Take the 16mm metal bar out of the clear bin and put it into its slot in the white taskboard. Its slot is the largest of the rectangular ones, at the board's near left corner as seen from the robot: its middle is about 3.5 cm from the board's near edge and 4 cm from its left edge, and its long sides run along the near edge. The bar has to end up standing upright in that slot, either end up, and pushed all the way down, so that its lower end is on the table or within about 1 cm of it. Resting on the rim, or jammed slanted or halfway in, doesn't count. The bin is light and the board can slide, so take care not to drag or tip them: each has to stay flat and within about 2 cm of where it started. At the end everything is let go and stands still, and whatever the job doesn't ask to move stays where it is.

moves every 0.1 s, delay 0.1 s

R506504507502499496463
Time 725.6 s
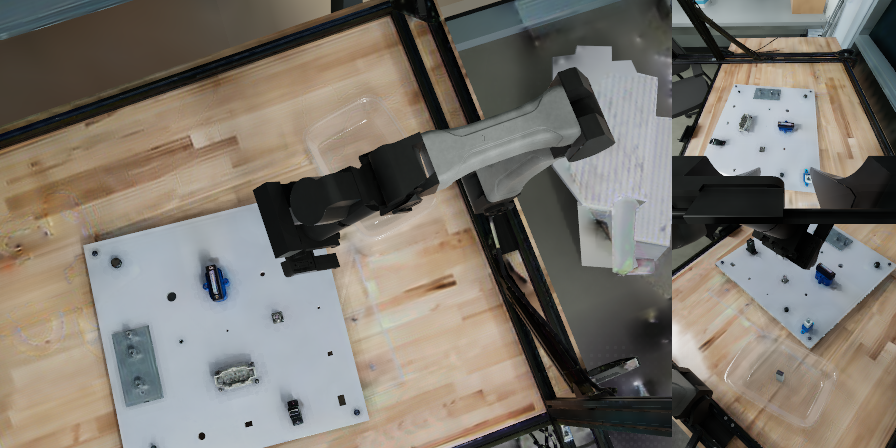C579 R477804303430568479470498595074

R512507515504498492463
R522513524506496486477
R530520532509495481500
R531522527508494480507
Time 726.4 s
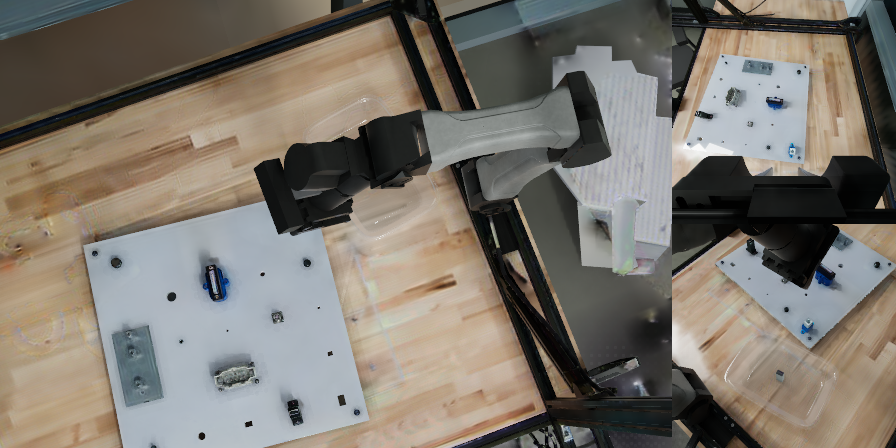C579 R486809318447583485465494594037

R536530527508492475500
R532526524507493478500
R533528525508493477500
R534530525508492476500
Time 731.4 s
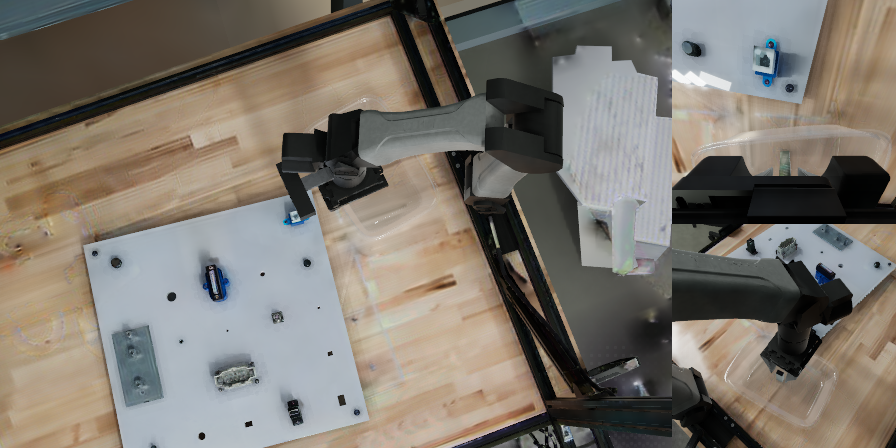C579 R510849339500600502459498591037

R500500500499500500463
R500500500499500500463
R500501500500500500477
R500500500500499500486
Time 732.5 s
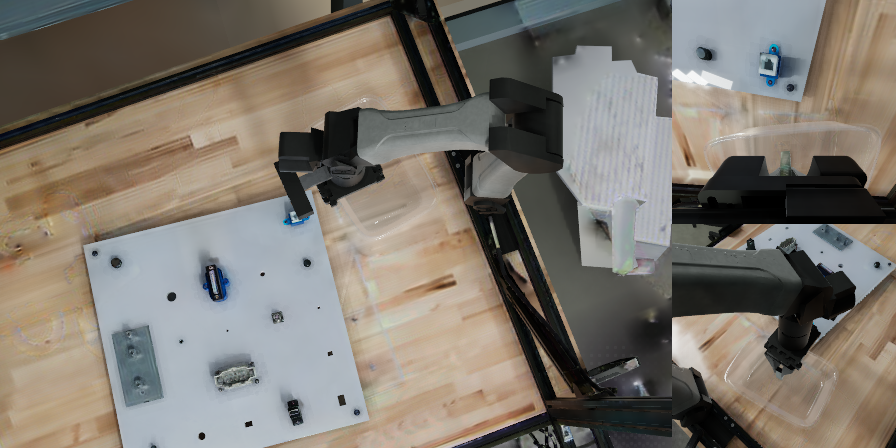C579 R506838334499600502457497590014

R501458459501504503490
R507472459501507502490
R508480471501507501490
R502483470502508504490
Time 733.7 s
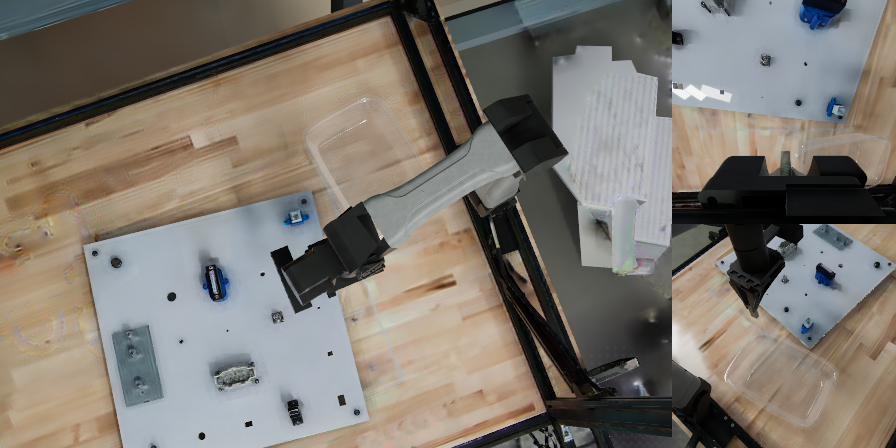C579 R506830299489599507462489592014

R487497463501508510490
R485498456501507510490
R488498462500506509490
R487498463500506509490
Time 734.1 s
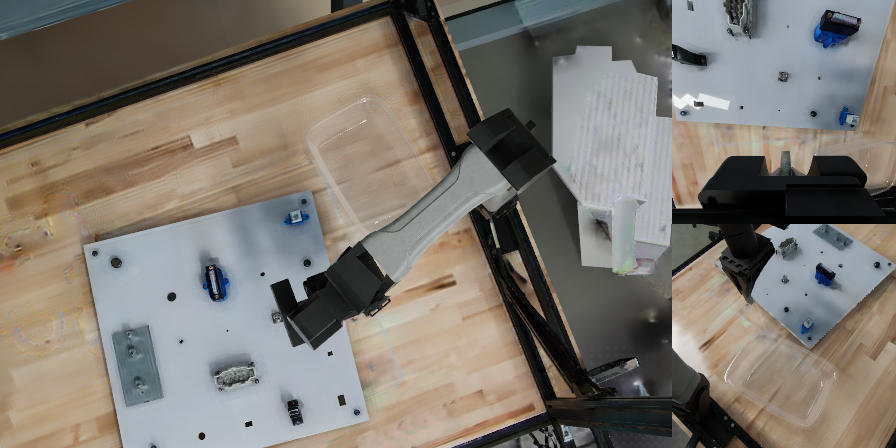C579 R504832288484598510466485593014

R487498463500507510490
R486500457501506511490
R490499464500505509490
R490500464500506509490
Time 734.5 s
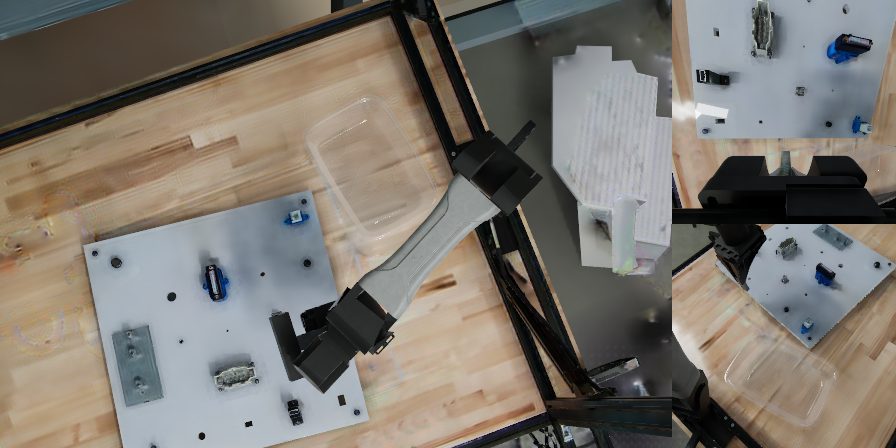C579 R502834275477597512470481594014

R488499463500506509490
R487500459500506510490
R491500465500504508490
R494500471500504506490
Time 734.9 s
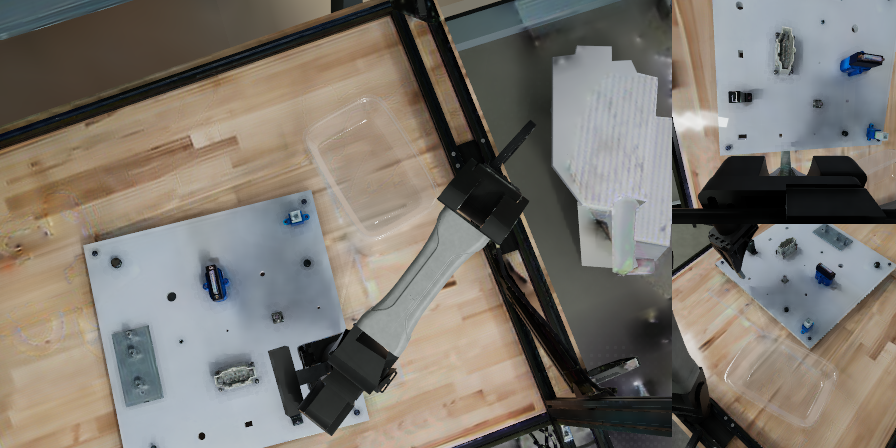C579 R500836265472595513474479594014

R493498476500504505490
R492497477501504505490
R495497481501502504490
R498497485501502503490
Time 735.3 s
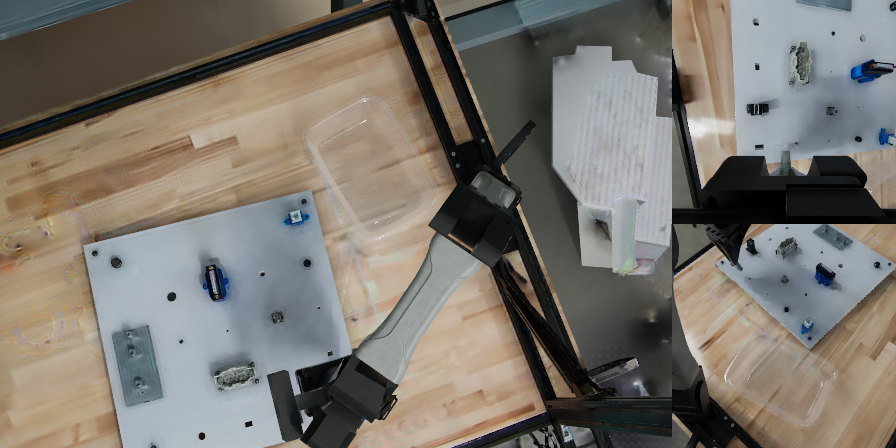C579 R498838256469594514478479595014

R499497489502502503490
R499496491502501502490
R499496490
R499496491501501502490
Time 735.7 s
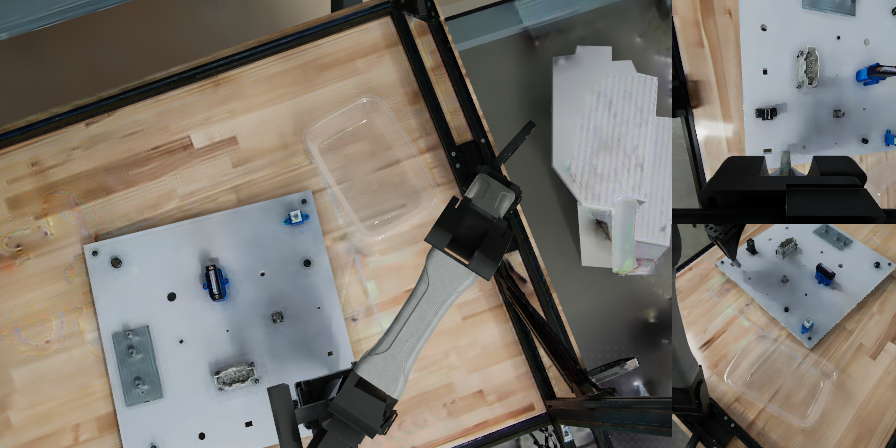C579 R497838253468594515479478595014

R499496491
R500496493
R500495495
R500495498
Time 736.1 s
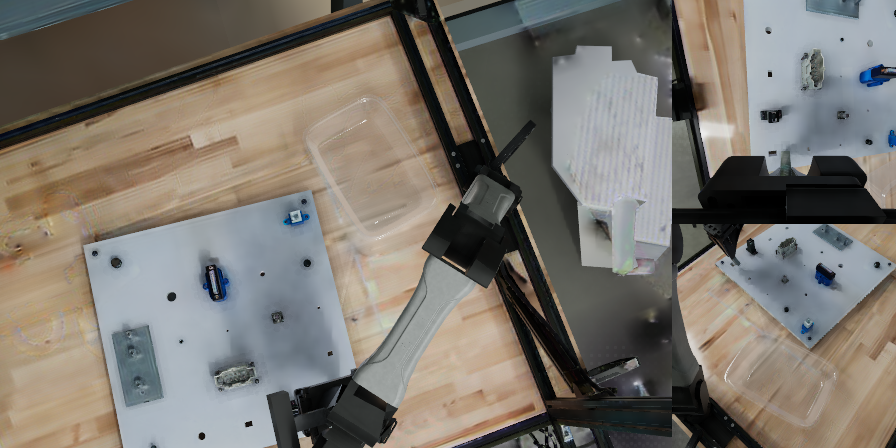C579 R497839252468593515480478595014

R500494499
R500494499
R500494498
R500495498
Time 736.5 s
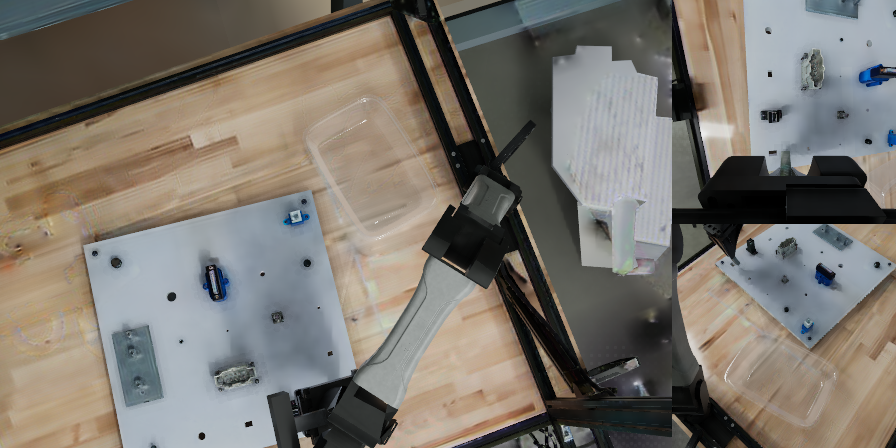C579 R497838252467593515480477595014

R500498499
hold
hold
hold
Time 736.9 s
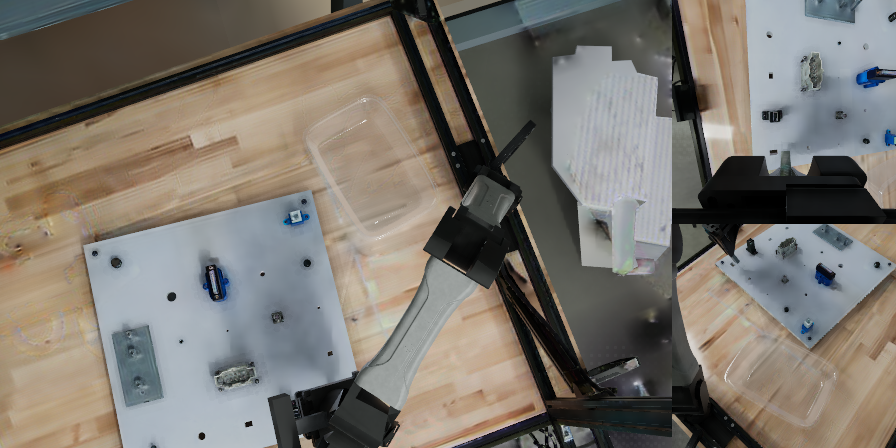C579 R497837251467593516480477595014

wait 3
R502502495497504501490
R504504491495508502490
R504503491495507502490
R503506491496504502490
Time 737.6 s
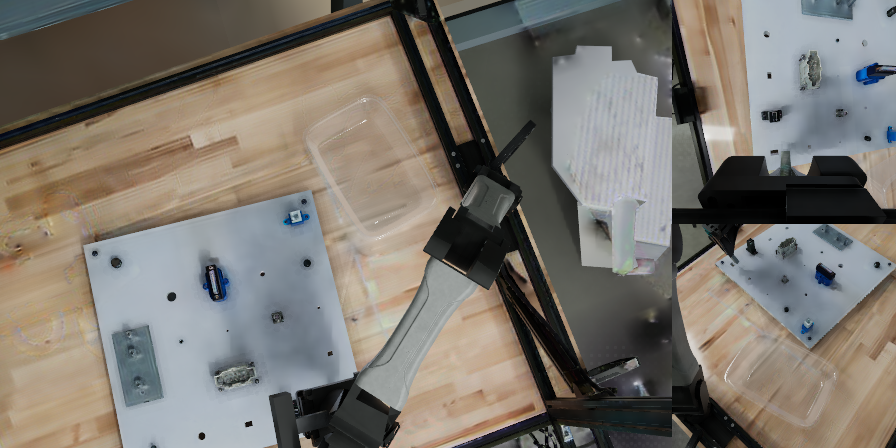C579 R498838250466593515486479597014

R503508492498502501490
R502508493
R501510495
R500511496
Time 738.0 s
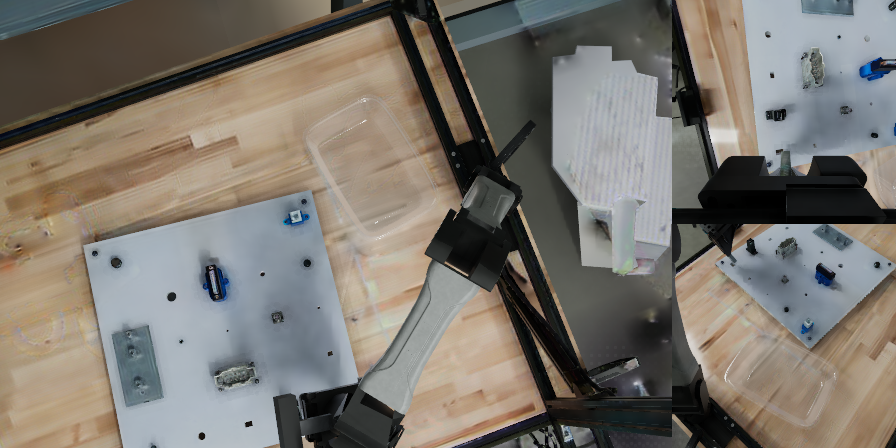C579 R499839249466593515487479597014

R499511497500500500490
R499512497
R500511499
R500509499
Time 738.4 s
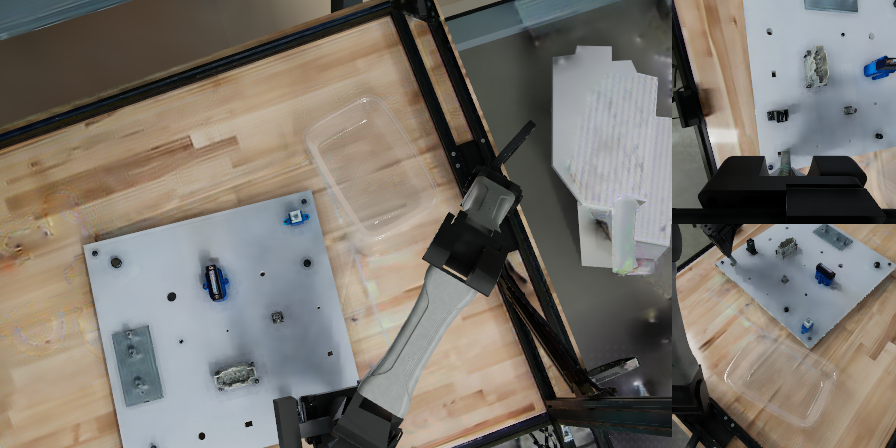C579 R498841248466593515487479597014

R501506500
R501506500
R501506500
R501506500
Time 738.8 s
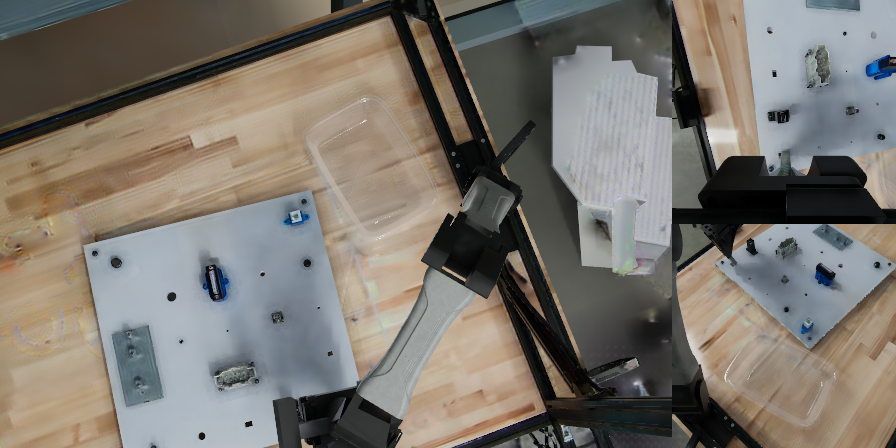C579 R498842248466593515487479597014

R501504500
hold
hold
hold
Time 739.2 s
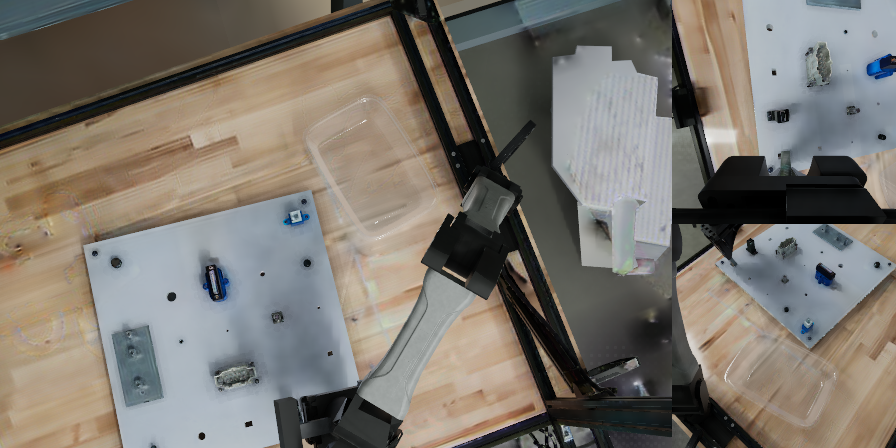C579 R498842248466593516487479597014

hold
hold
hold
hold
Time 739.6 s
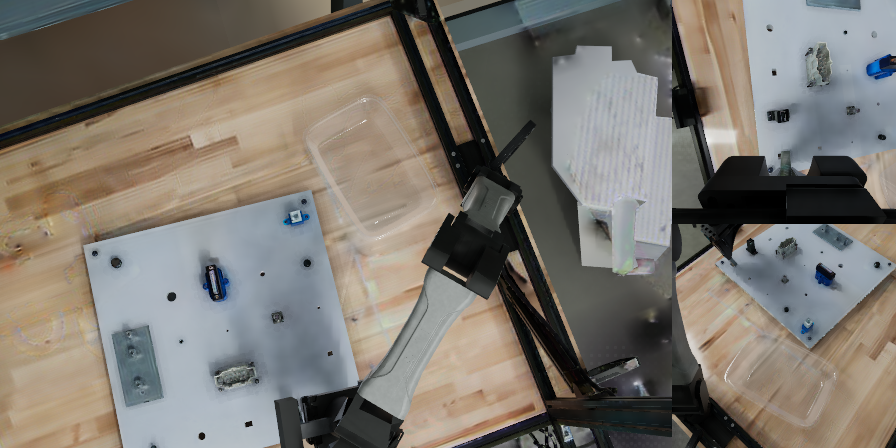C579 R498842248466593516487479597014

hold
R500503499500500499490
R500504499
R503504496500499499490
R505504493500498499490
R508504491500497499490
R510504489500496499490
R511504490500496499490
R510503492500497498490
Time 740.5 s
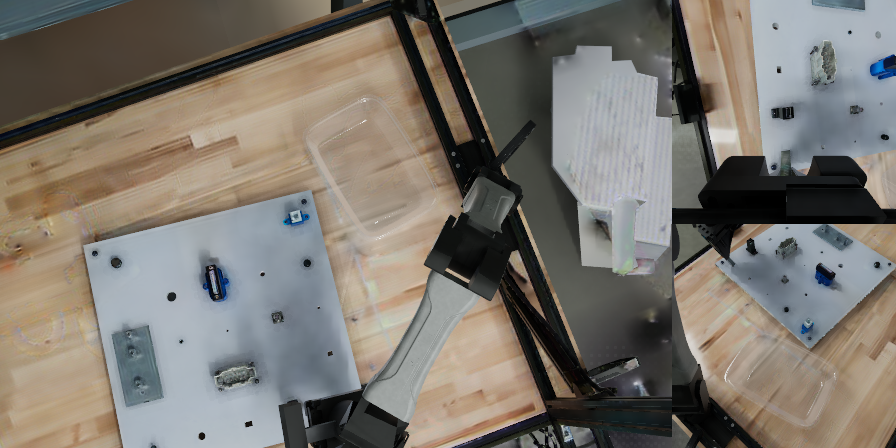C579 R500843247464592516485478596014

R508502493500497498490
R508501493500497498490
R508501493499498498490
R508501493499498497490
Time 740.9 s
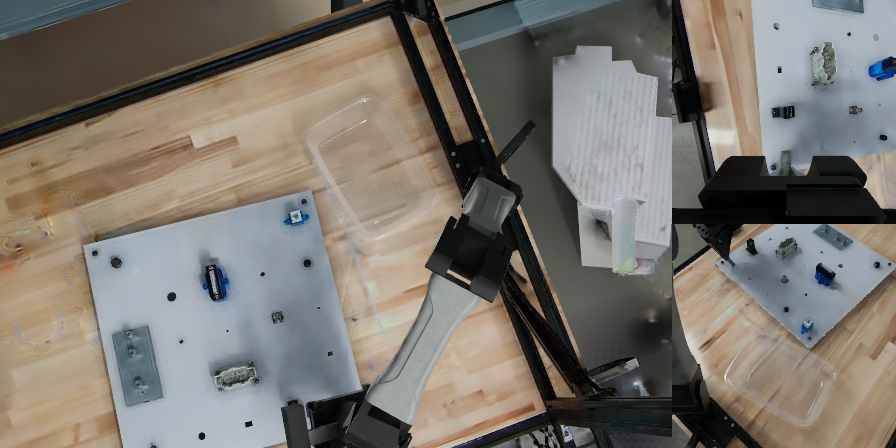C579 R500843247463592516484477596014

R508502493499498497490
R508502493499498497490
R507503493499498497490
R507504494499498497490
R504503495496503494490
R502502497493507492490
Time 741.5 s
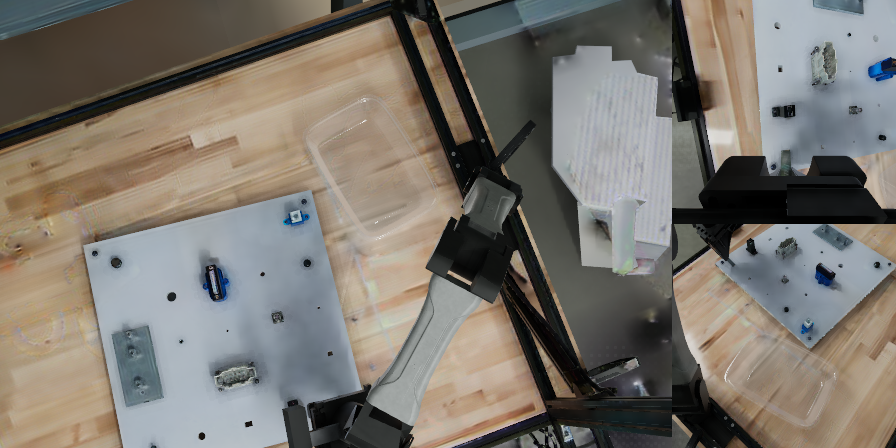C579 R500843247464592516484476596013

R501502497492507487490
R499502497491506484490
R499502496490504482490
R499503496491502481490
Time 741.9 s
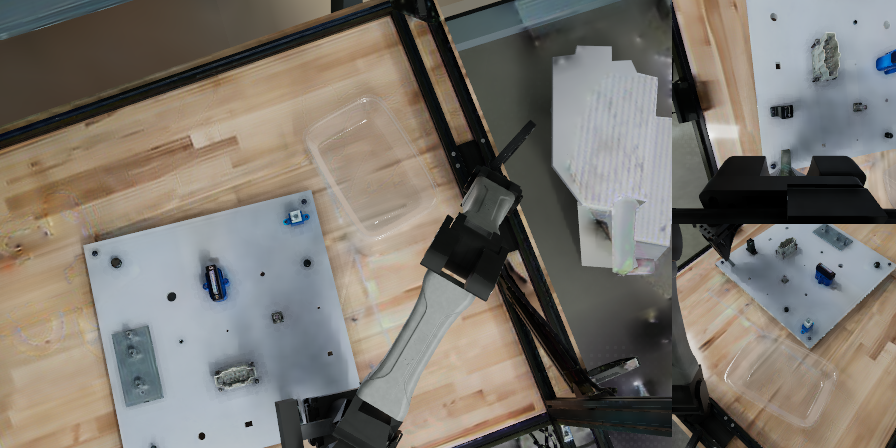C579 R500843247474596513485483597013

R498504497491502482490
R497505497492501482490
R496507498493501484490
R495508499493501485490
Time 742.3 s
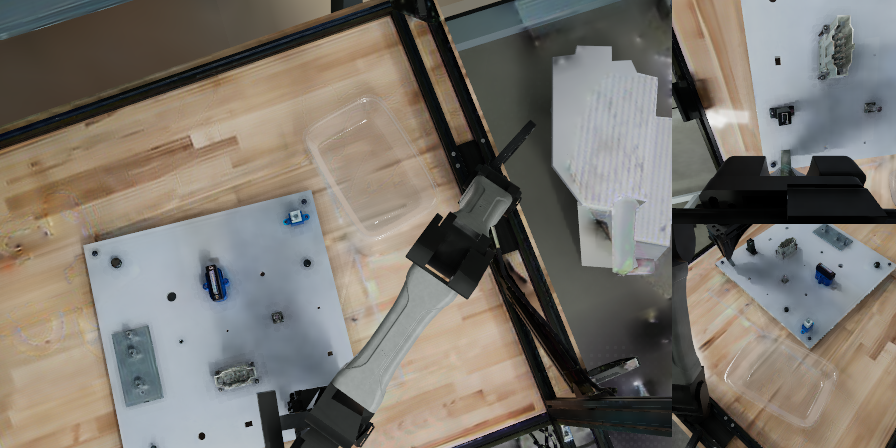C579 R499843248489599507484491598013

R494511500495502488490
R493513500496502491490
R494513500498502494490
R493516501499502497490
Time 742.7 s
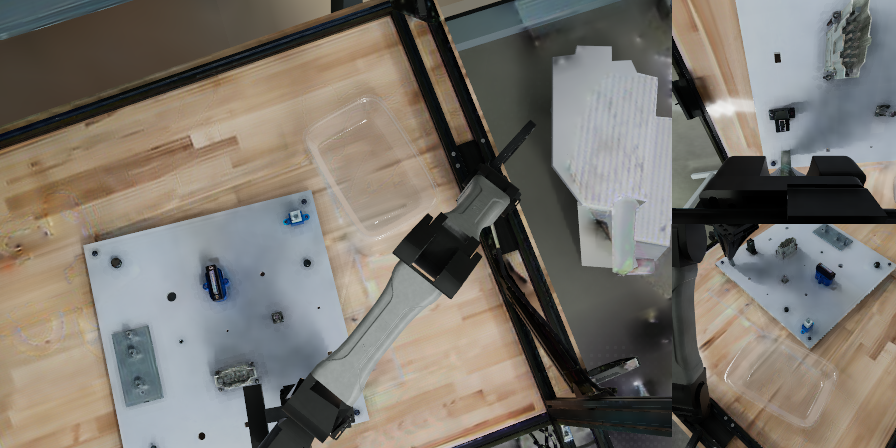C579 R498843248499600502483498599013

R492518501
R492520501
R492522501501502500490
R492522501
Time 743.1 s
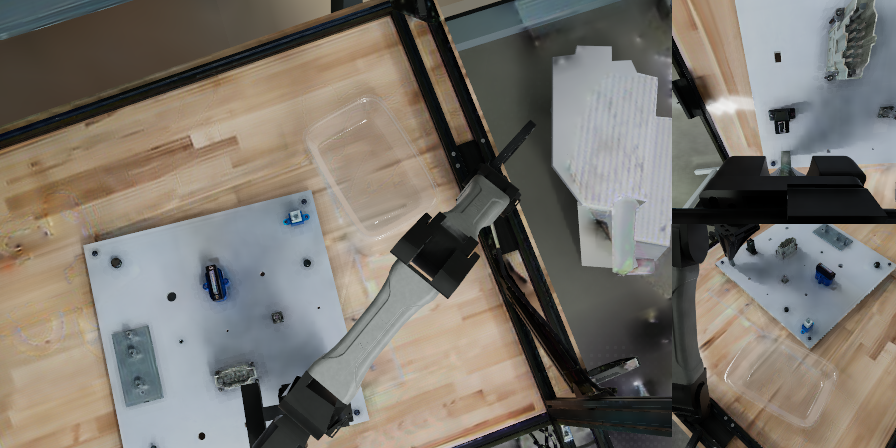C579 R498843248500600501483499598013

R492521501
R492521501502503501490
R492520501502503501490
R492520501502503501490
R492520501502503501490
R492519501502503501490
R492519501502503501490
R492519501502503501490
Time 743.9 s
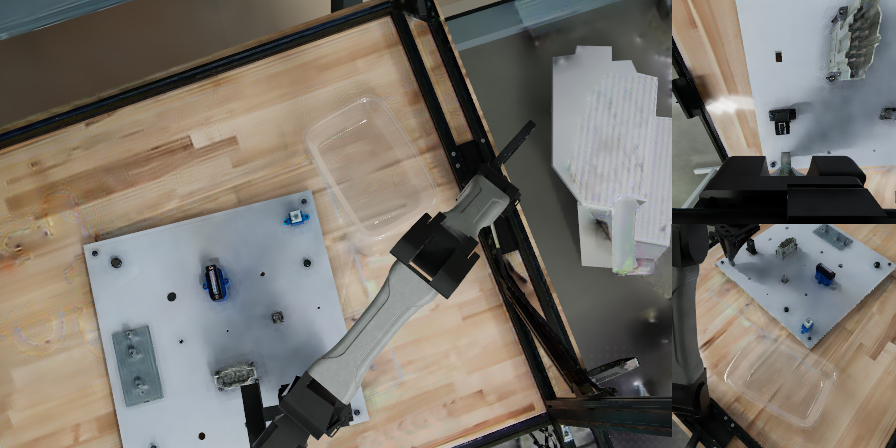C579 R498844248500600501482499598013

R492519501502503501490
R492519501502503501490
R492519501502503501490
R492519501502503501490
R492519501502503501490
R492519501502503501490
R492518501502503501490
R492518501502503501490
R492518501502503501490
R495510500502498498490
R497501500502494494490
R496501500503494492490
R496501500502496491490
R496499500500499494490
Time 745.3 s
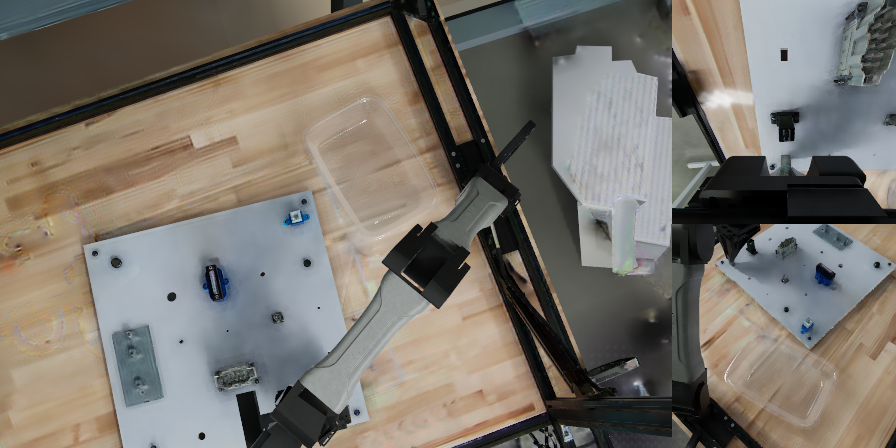C579 R497847248507600506477496597013

R497493500498500496490
R498491501
R498493501
R498496500
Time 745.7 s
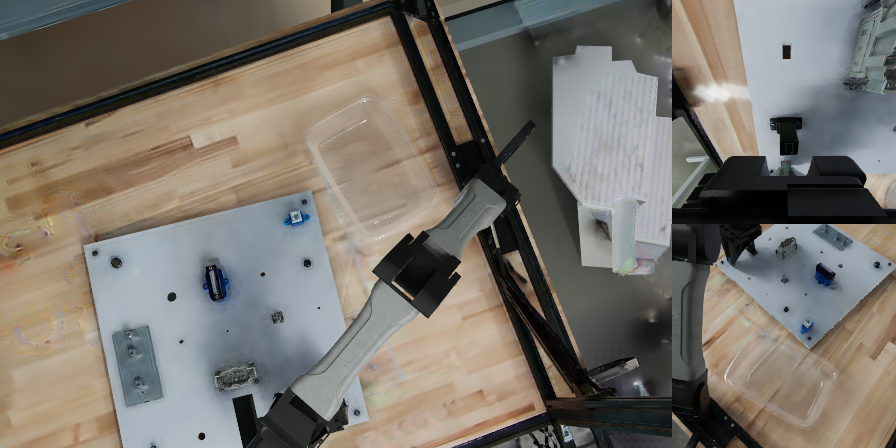C579 R497848248509599506476496597013

R498499501
R498501501
R498502500
R498498500
R498496501
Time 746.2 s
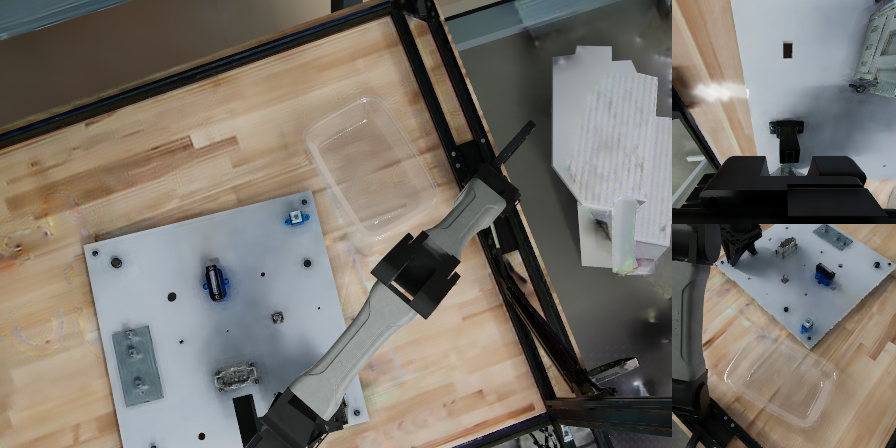C579 R497850248510599506476497597013

R498496501
R498496501
R498496501
R498496501
R498496501
R498496501
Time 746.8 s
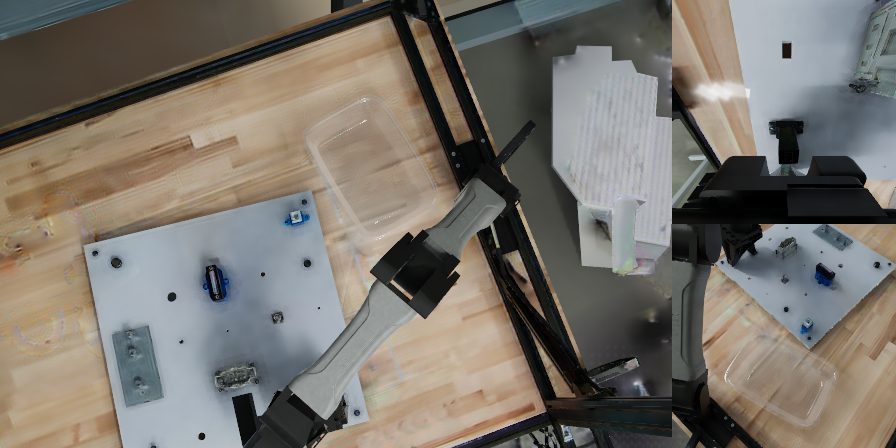C579 R497850248511599505477498597013

R498496501
R498496500
R498497500
R498496501
R498497500
R498497500500500502518
R498497500500500502518
